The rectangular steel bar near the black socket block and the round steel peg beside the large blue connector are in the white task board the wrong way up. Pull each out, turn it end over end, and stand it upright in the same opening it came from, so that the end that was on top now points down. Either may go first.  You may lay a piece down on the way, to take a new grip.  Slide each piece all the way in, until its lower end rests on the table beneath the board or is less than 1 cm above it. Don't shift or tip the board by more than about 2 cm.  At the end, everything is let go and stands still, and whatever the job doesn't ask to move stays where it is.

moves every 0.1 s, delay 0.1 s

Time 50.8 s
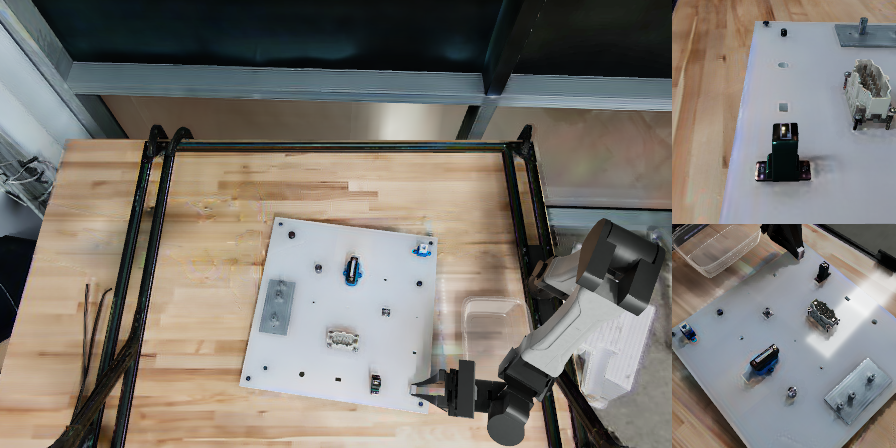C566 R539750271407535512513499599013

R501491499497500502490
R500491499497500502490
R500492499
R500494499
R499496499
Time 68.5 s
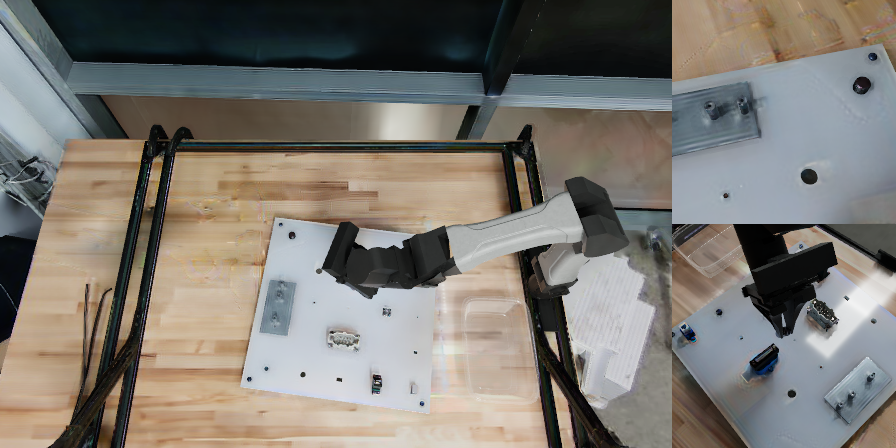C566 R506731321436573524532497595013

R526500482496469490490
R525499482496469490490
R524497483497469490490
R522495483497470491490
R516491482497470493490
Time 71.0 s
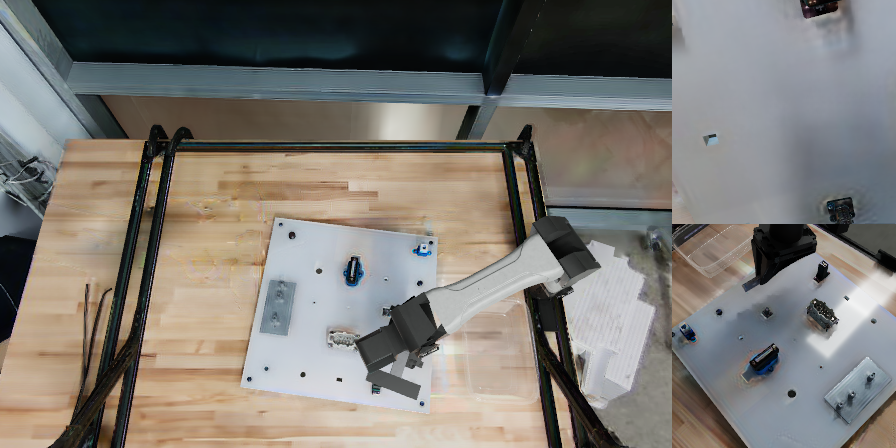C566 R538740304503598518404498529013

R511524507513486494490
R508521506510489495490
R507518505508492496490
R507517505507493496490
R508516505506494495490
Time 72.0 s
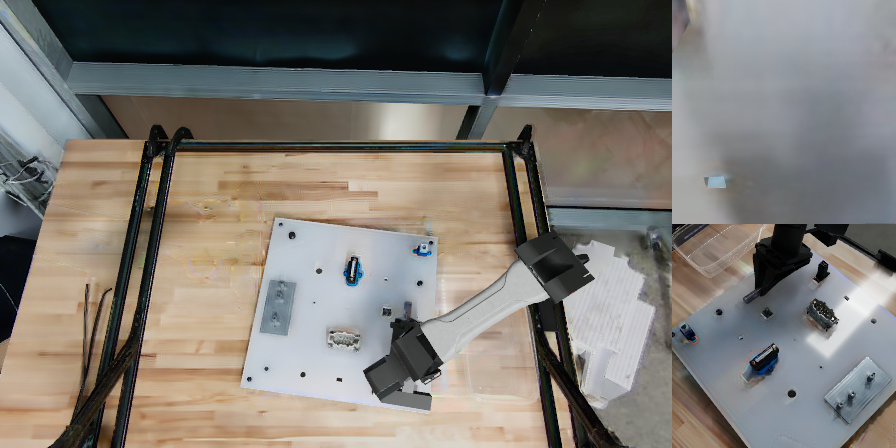C566 R538749306501595532401497514013

R511510503502498495490
R511508503502498495490
R510508502502498496490
R510508502502498496490
R508506502501498496490
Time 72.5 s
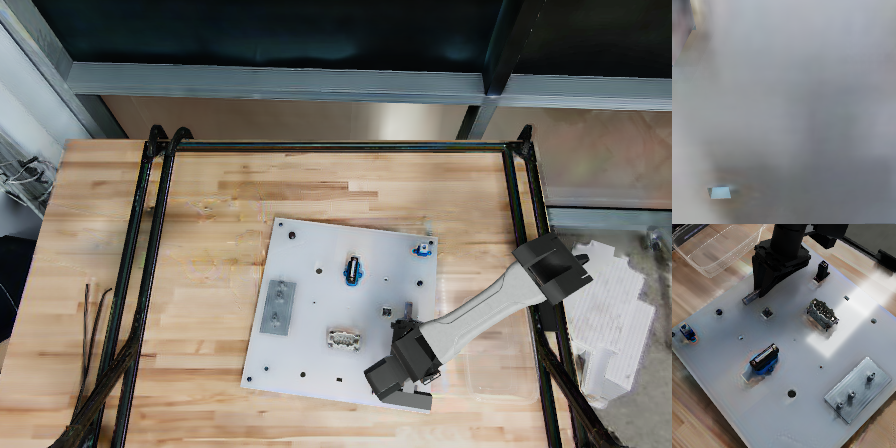C566 R539751306503594533401499514013

R505504501
R502502500
hold
hold
R501501499500501500529
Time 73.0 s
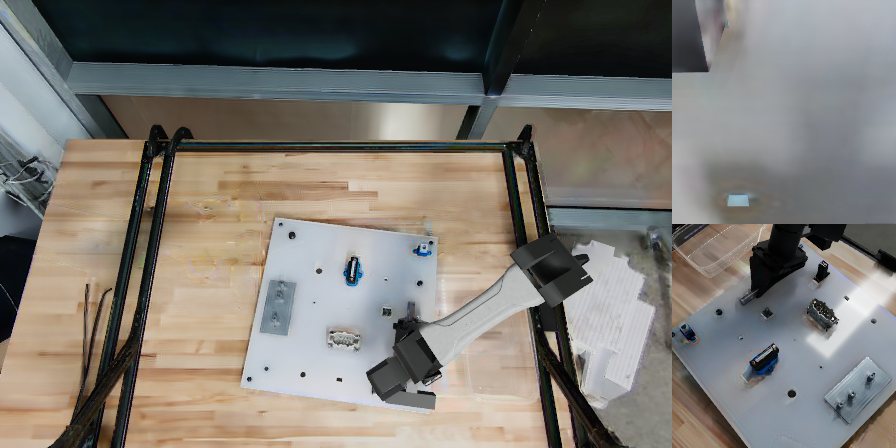C566 R540752306504594534401500512013

R501501499500501500529
R501501499500501500526
hold
hold
hold
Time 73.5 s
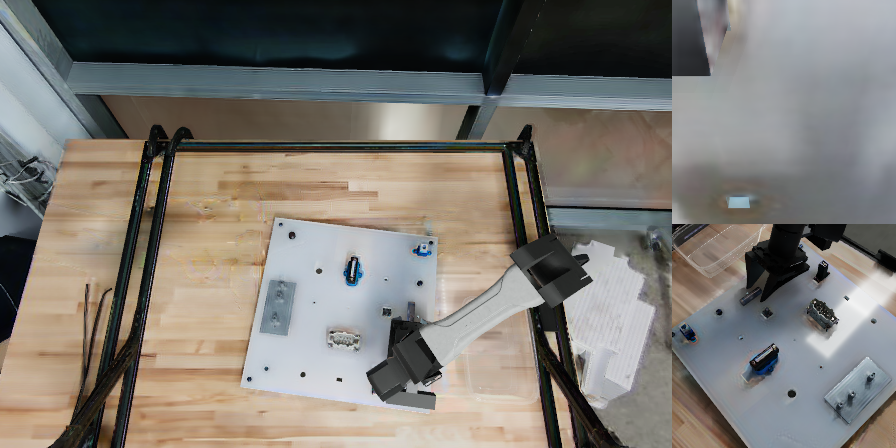C566 R540752306504594534401500512042

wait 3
R500498499
R499495499
R498491499
R497487498
R495483499493500502500
R493481500486500504500
R493478502480500504500
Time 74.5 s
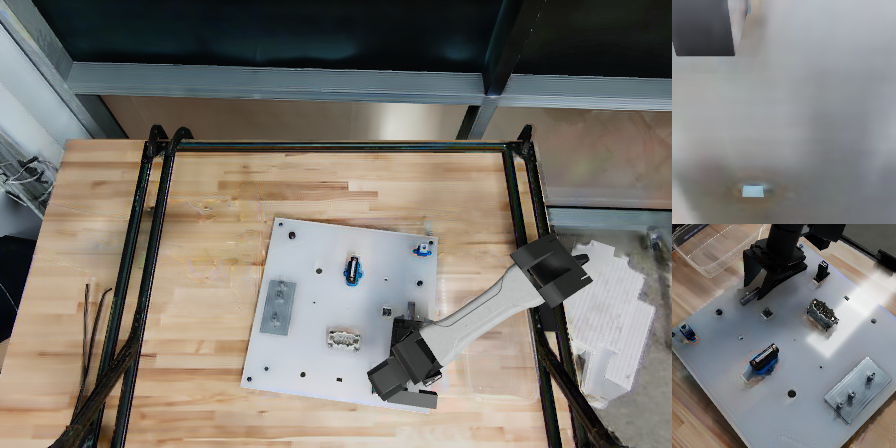C566 R542751306508594533401504513042

R495474507476499505500
R497476508475499505500
R500479507475497504500
R500484503482519504500
R500488500489541504500
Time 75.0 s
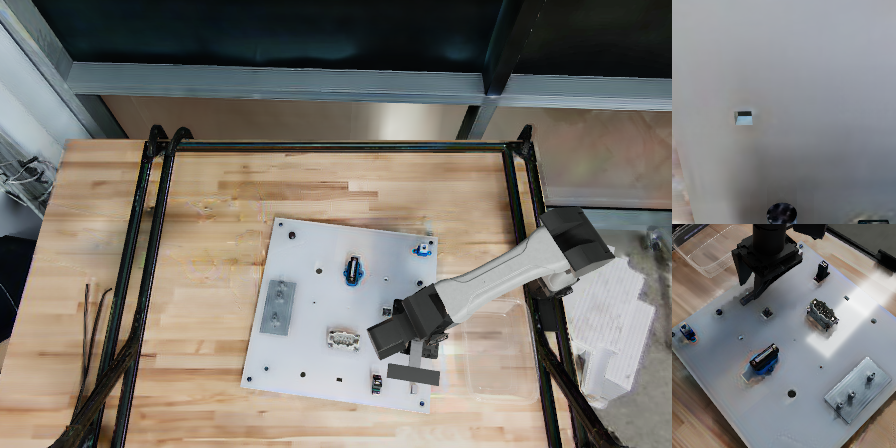C566 R541745310504600507402502518042

R499490497494560504500
R495490496496571505500
R496492497498576504500
R497493498499578503500
R496492497499579503500
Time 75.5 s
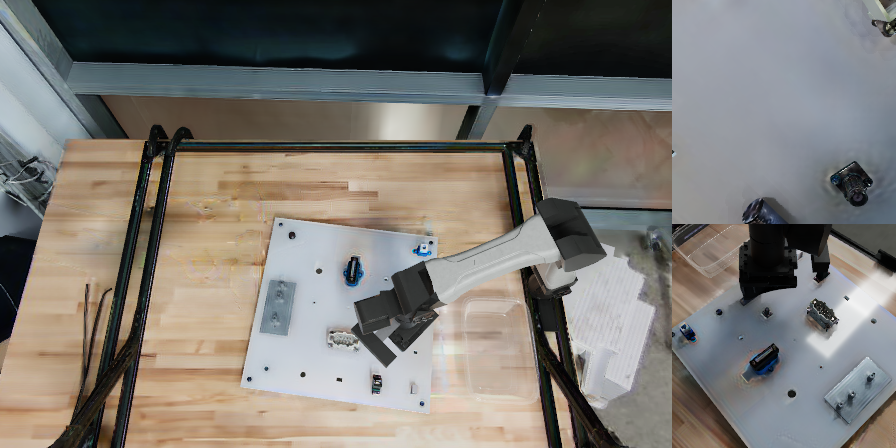C566 R542745310503600502438500578042

R494492496499580503500
R493491496499580503500
R493491496500580503500
R494491496500580503500
R497491498500580503500
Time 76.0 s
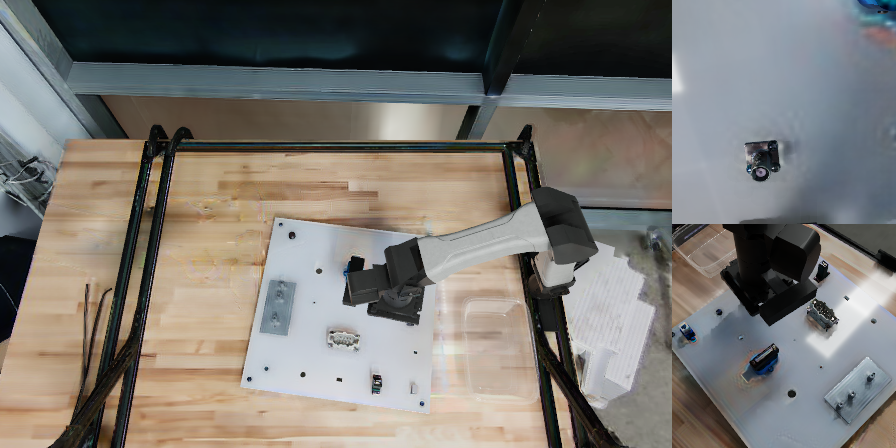C566 R542746310505600502539497592042

R497489499500580504500
R493486499500580506500
R491486500500580506500
R492487501500581505500
R491484502493559504500
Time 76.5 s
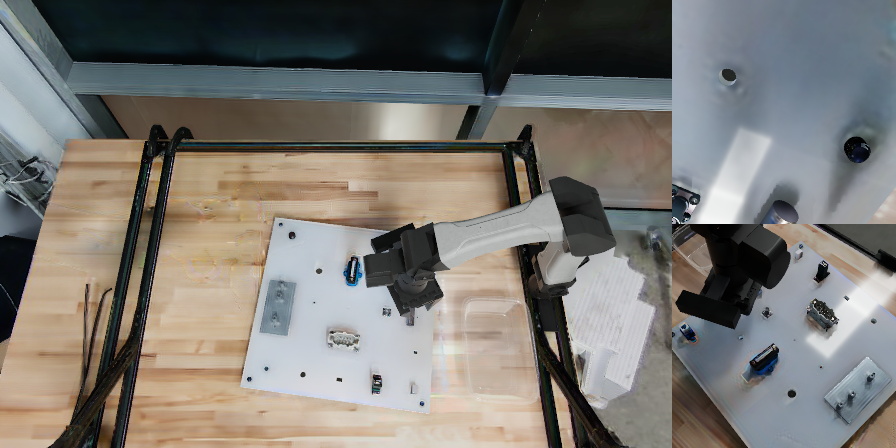C566 R544746309506600501598494520042

R491480504486537505500
R491477505481519506500
R496476503478509506500
R498476499477503506500
R499475498476500507500
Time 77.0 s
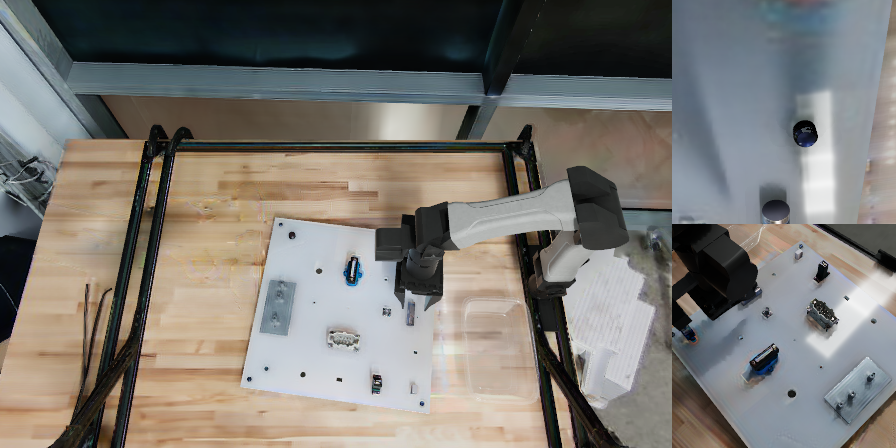C566 R542743311503599484599495487042

R500478497482498508500
R500482497489497507500
R500485497494497506500
R499486500497498506500
R499488502499499506500
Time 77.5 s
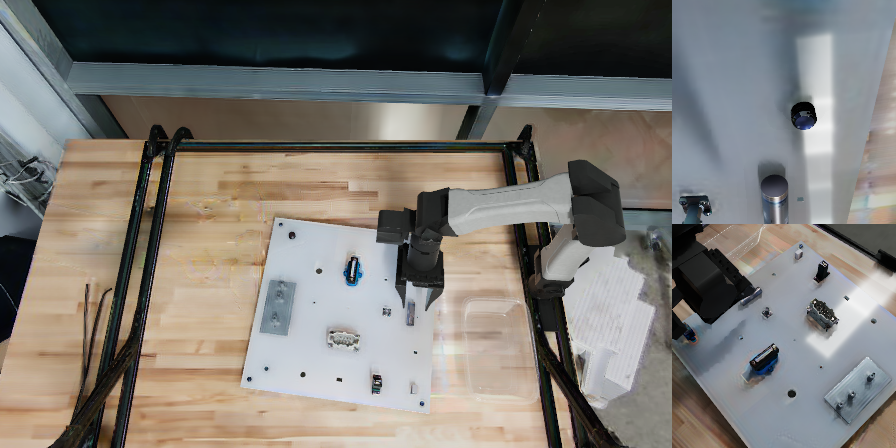C566 R541740310501594467599495487042

R499488503499499505500
R499490502500500504500
R500494502
R500497501
hold
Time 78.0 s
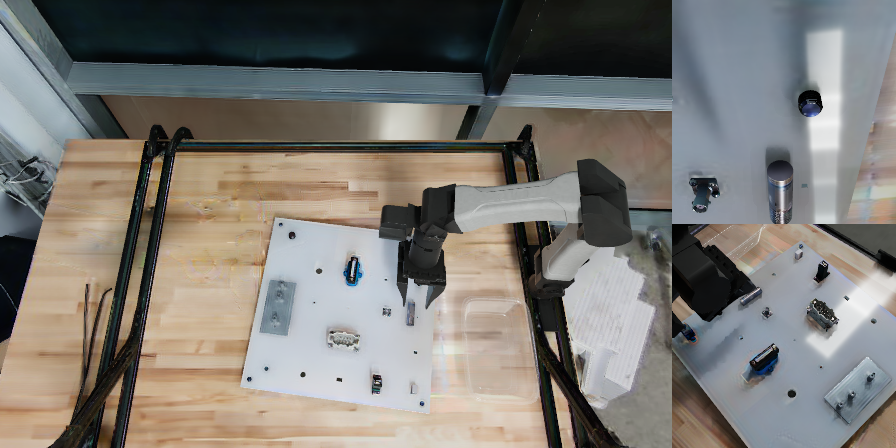C566 R541737311497594466599499488042

hold
hold
R500509501
R500518502
R500525503
R502527503
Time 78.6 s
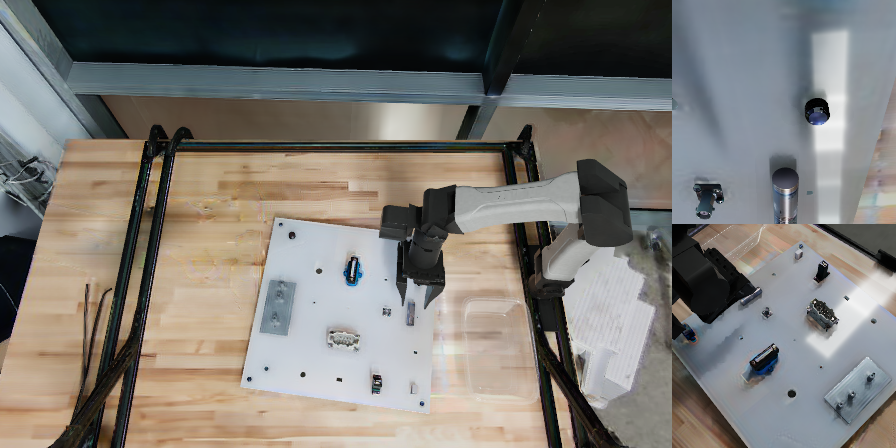C566 R541739311495594466599501488042

R502523502
R503523501499499496500
R502523501499499496500
R503521500499499496500
R504520500500500496500
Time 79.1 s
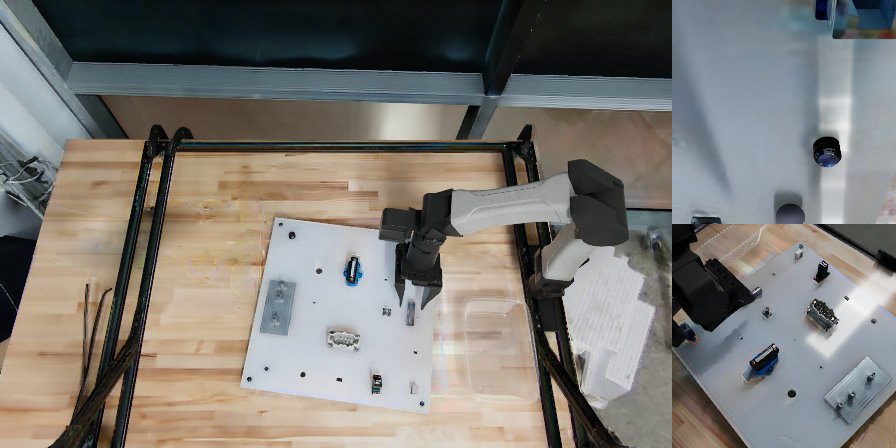C566 R540745312493594466599503488042

R503519499500500496500
R503518499499500496500
R503519499499500496500
R503519499500500496500
R503518499500500496500
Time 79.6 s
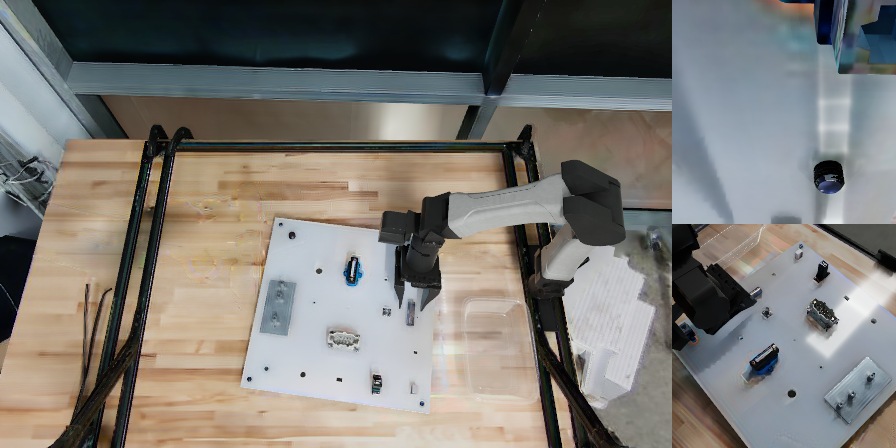C566 R540748312493594466599503488042

R503515499500500496500
R503514499500500496500
R503513500500500496500
R503513499500500495500
R503512499500500495500
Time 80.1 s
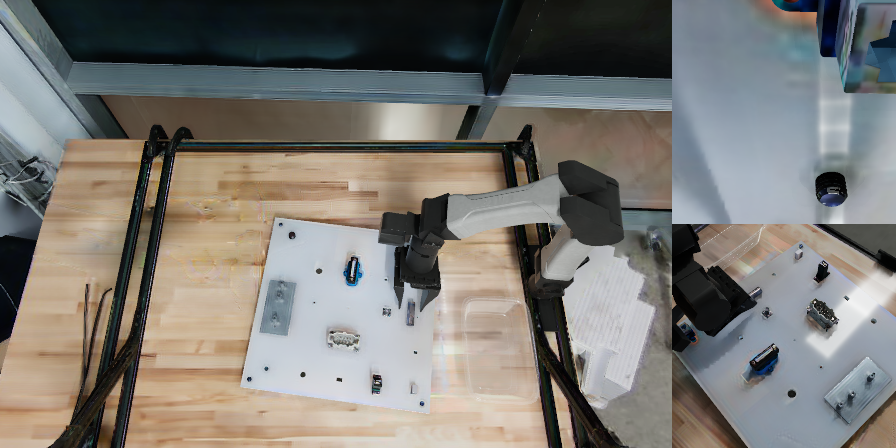C566 R540749312493594466599503488042

R503512499500500496500
R502508500
R501505500
R501503500
R501502500
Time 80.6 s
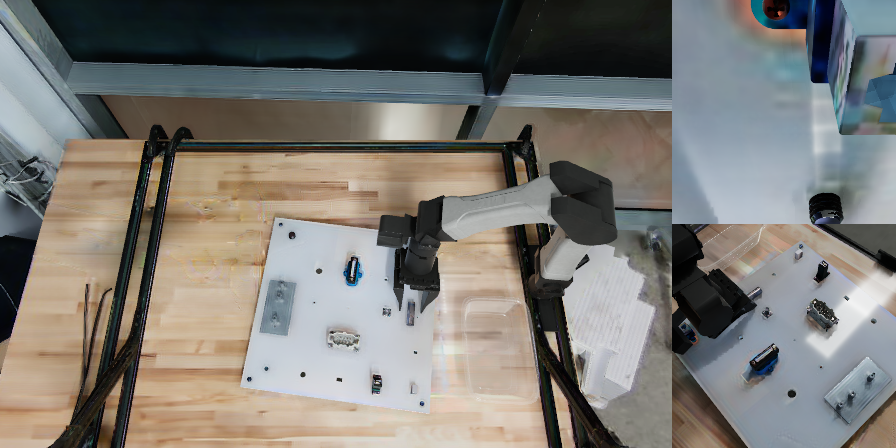C566 R541752312496594466599500488042

hold
hold
hold
hold
R500500501500500500460
R500500501500500500460
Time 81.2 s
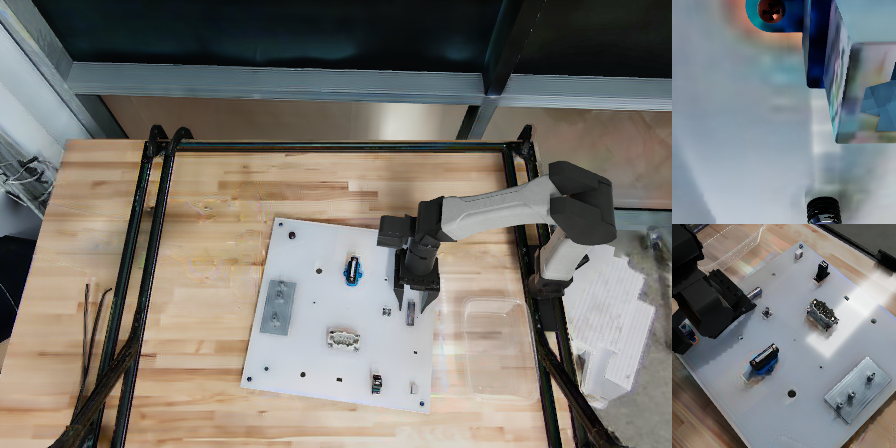C566 R541752312496594466599500488034

R500500500500500500473
R500500500500500500487
R500500500500500500487
R500500500500500500487
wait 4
R500494500502500499490
R500488500504499499490
R497477502511498500490
R493466503518496502490
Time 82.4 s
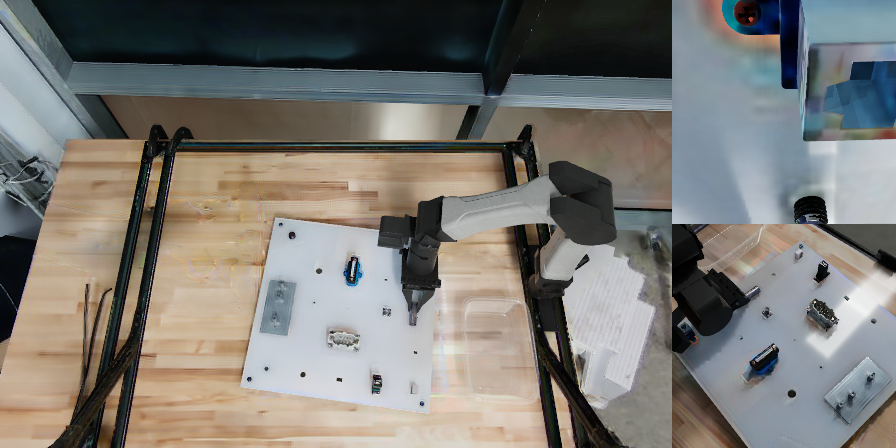C566 R544751312502595468599494489013

R481461503522493507490
R474460504524491510490
R470466505524488512490
R470472505523486511490
R470478505522485510490
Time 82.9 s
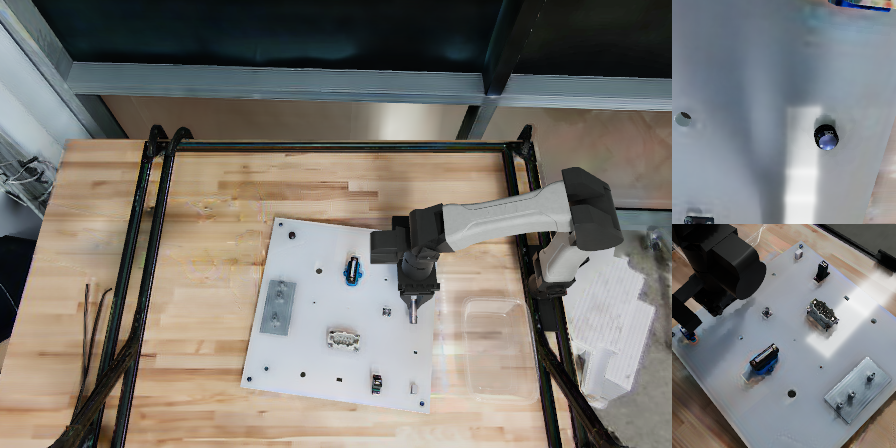C566 R540742311502600493600498501013

R472483505522484509490
R473485504522483509490
R473483504522482510490
R472482504521482511490
R472481504521482511490
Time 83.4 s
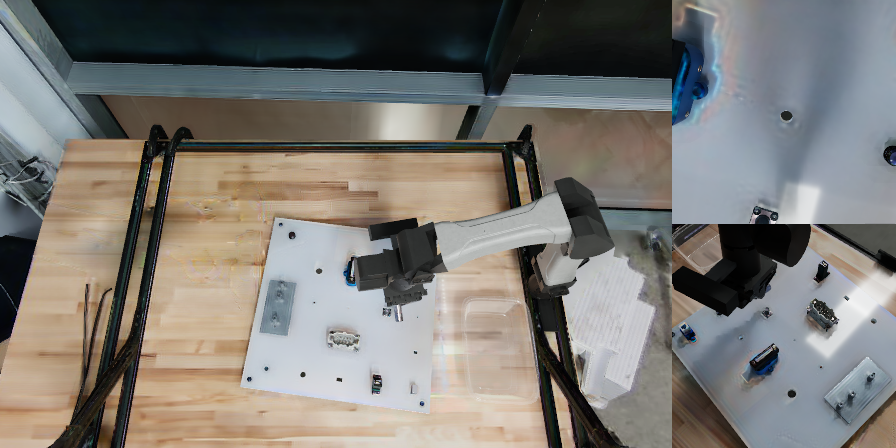C566 R531738312493598519598503522013

R470481505522483512490
R467481505522483513490
R466481508523484513490
R465481511524486512490
R463483515525488511490
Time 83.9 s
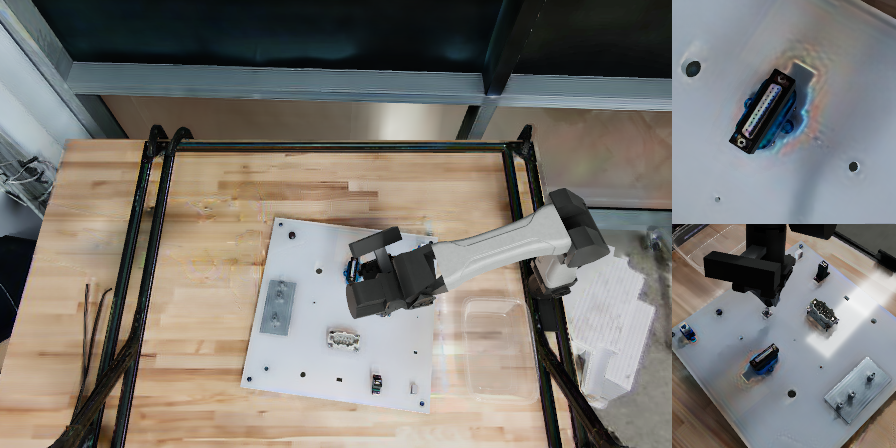C566 R521735313475588541590506543013

R462484518526489510490
R461486523528491508490
R461487527529493506490
R461489530529496505490
R462489532529497503490
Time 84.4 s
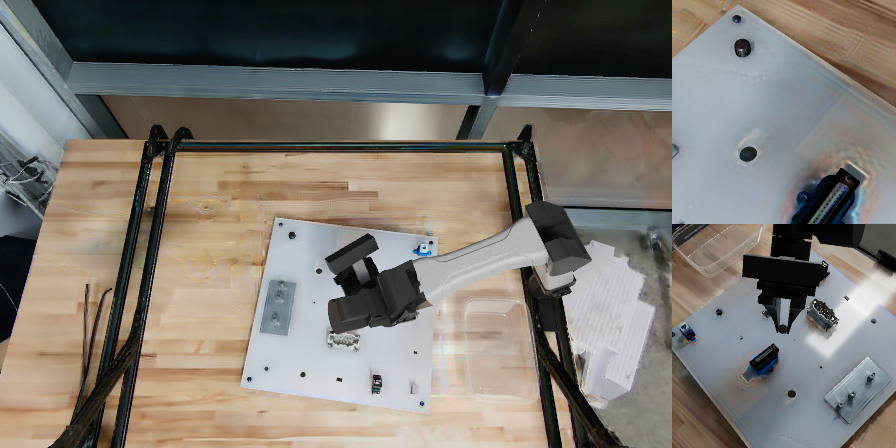C566 R506737322461567564584496555013

R472487525522499502490
R473486526522499502490
R472485526521499503490
R473486525520500502490
R480492521518502497490
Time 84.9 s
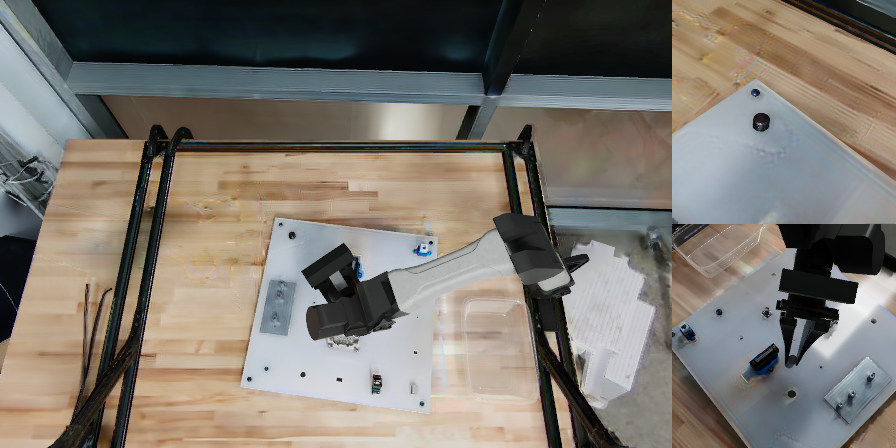C566 R496738330458547578582483554013

R482495514514504495490
R483495509511504496490
R485494506508504499490
R486492504505504501490
R487492503504505502490
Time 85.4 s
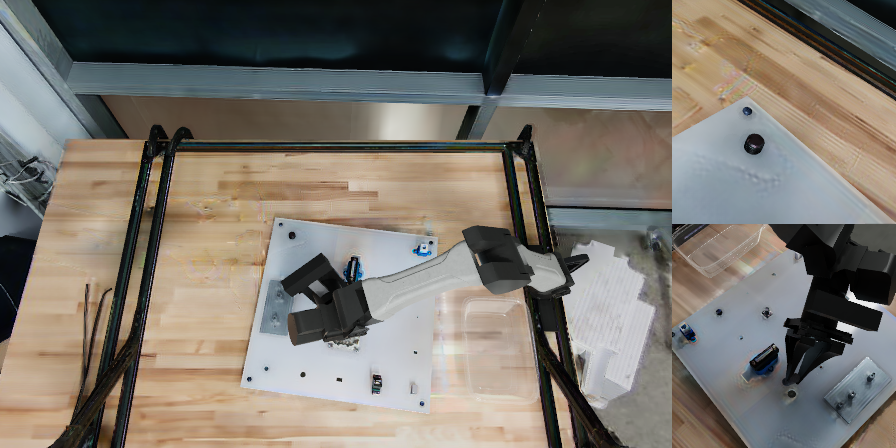C566 R492742333465541584580467549013

R487494502503505503490
R487496502503505503490
R487497501502505503490
R488495501502504504490
R490493501501503506490
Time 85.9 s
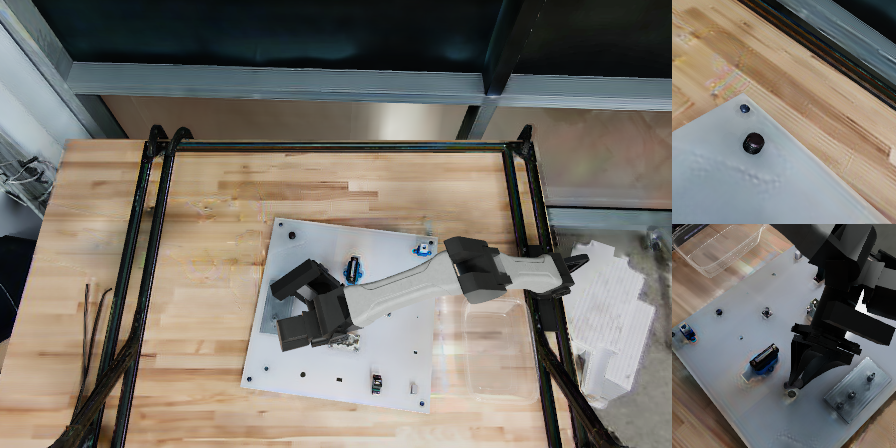C566 R490744333472538588580459543013

R492492501500502506490
R493492501500501505490
R494492501500501504490
R494492501500501504490
R495493501500501503490
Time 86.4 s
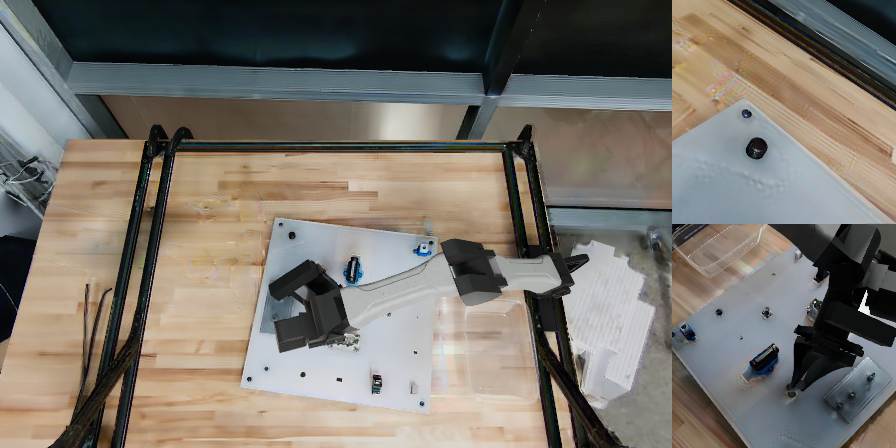C566 R489743333472538588582462543013

R497495502
R499498502
hold
hold
hold
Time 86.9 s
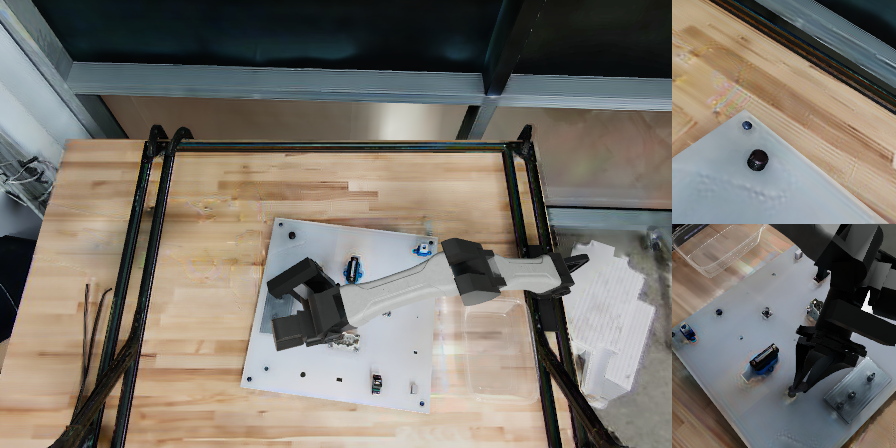C566 R488742334472537588583464542013

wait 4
R500503500
R501506501500500498490
R501506501
R501509501
R501509501500500498490
R501507501
R501509501500500498490
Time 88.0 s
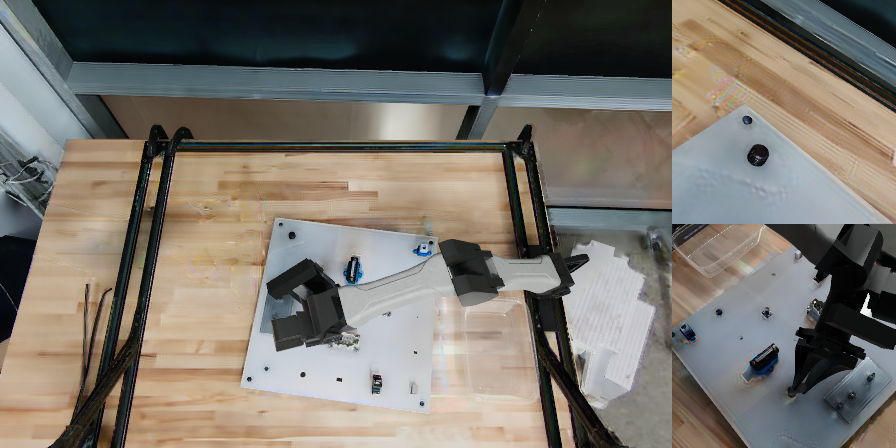C566 R488744334472537589583462542013

R501510501
R501509501
R501509500
R502508499
R502508499
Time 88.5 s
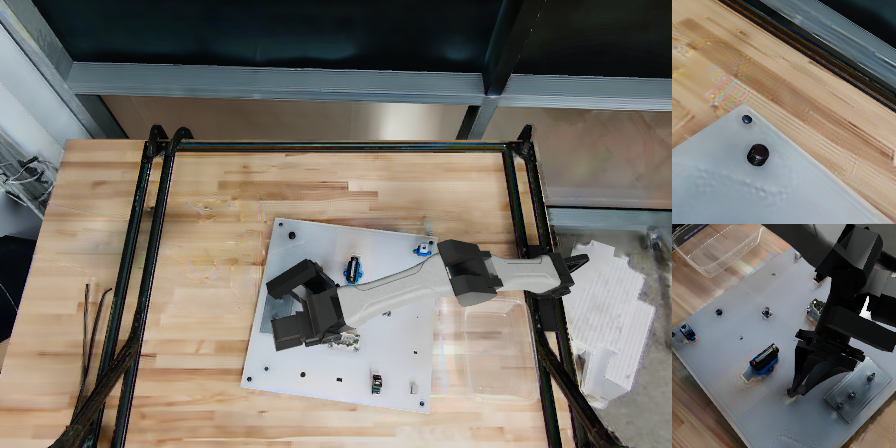C566 R488744334473537589583462541013

R502508499
R502508499
R502508499
R503507499500500497490
R503506499500500497490
R503506499
R502506498
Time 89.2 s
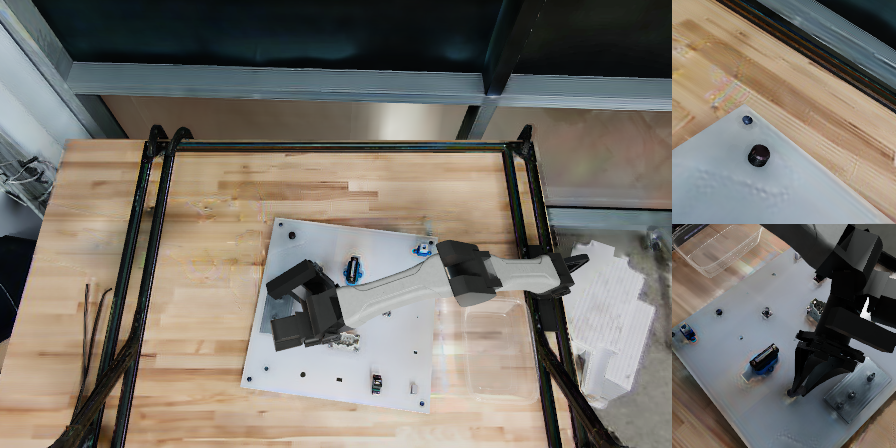C566 R488745335473536589583462541013

R502506499
R502505498
R501505498
R501505499
R501505499
R502505499
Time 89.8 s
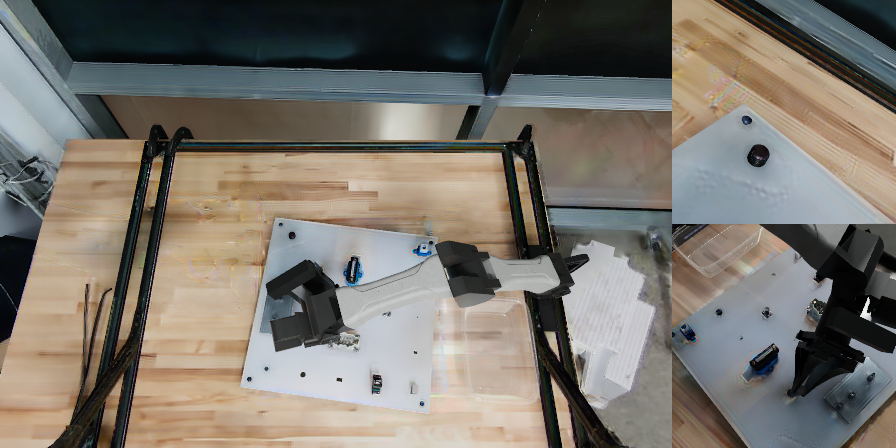C566 R488745335473536589583462540013

R500505499498500499490
R498505499497500500490
R498505499497503505490
R499506499496506510490
R500506500495509515490
R502506501494511519490
R503506501494512521490
R504507501493513521490
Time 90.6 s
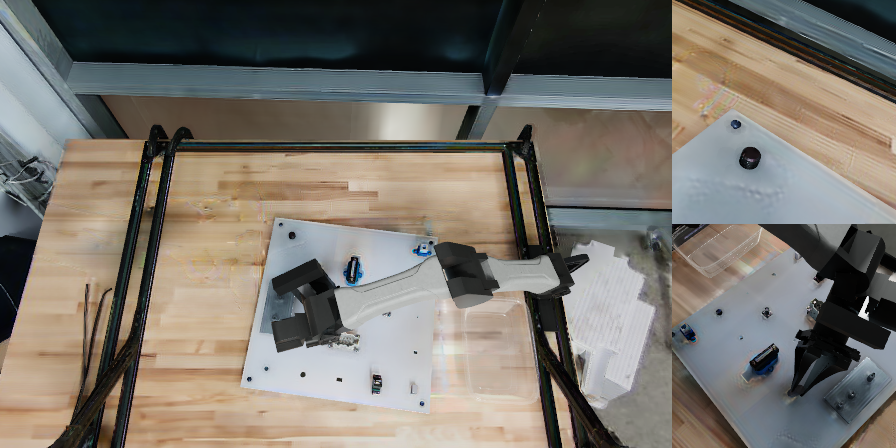C566 R489745335476534591591475533013

R505508502493513522490
R505508502493513522490
R505510501495510516490
R503510501497507511490
R502506501498504506490
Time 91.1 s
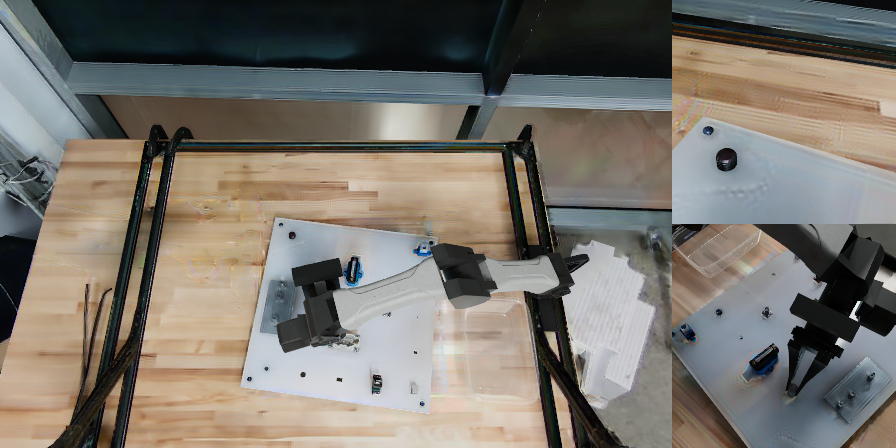C566 R491749335482534592598496520013

R501502500499502504490
R500500500500501503490
R500499500
hold
hold
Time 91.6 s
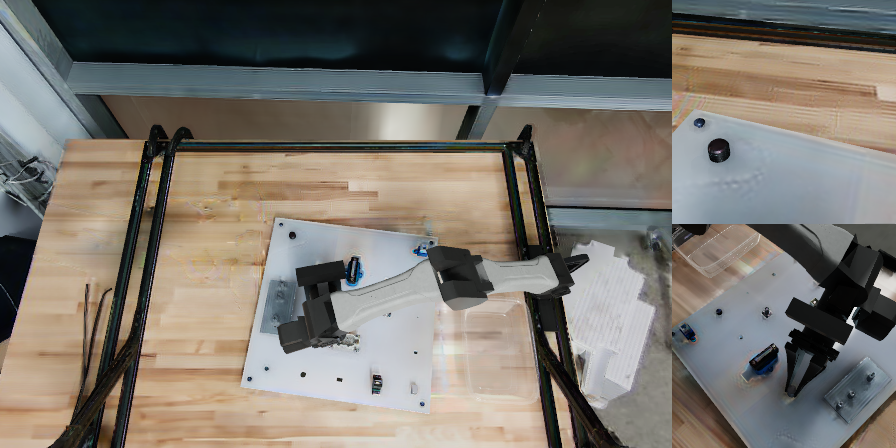C566 R491751336483534592598499519013

hold
hold
hold
hold
hold
hold
